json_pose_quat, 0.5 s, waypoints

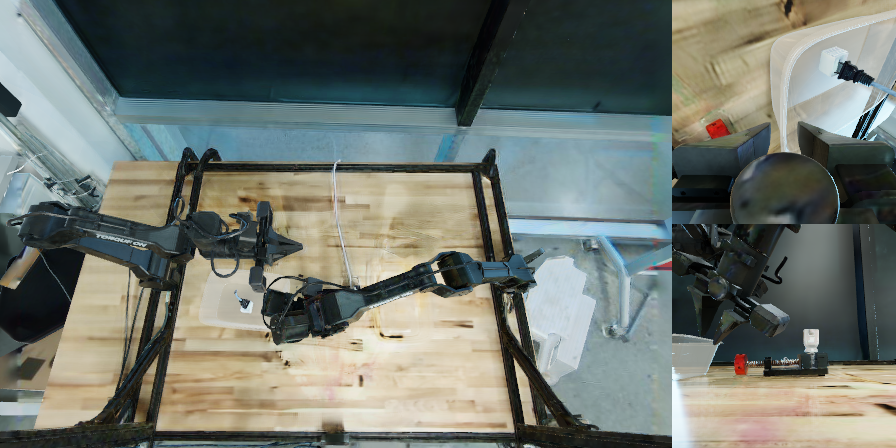R 578 78 68, 51 -39 -77, 82 -6 57, 24. Camera 462 308 1023, 0 -43 -90, -100 -1 1
{"arm": {"position": [0.578, 0.078, 0.068], "rotation": [0.333, 0.724, 0.599, 0.076], "gripper": 0.024}}

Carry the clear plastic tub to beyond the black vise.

{"arm": {"position": [0.544, 0.095, 0.113], "rotation": [0.334, 0.725, 0.598, 0.076], "gripper": 0.030}}
